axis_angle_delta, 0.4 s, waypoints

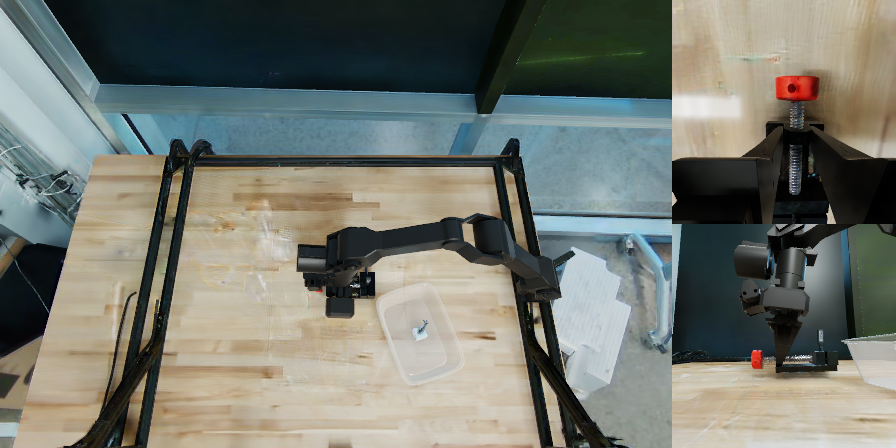R 475 -1 35, 13 0 -99, 0 -100 0, 20. Camera 476 303 1039, 0 -42 -91, -100 -1 0

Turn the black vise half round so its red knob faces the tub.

position: -0.2 0.1 0.4; rotation: -0.01 -0.02 1.00 15.9; gripper: 0.0
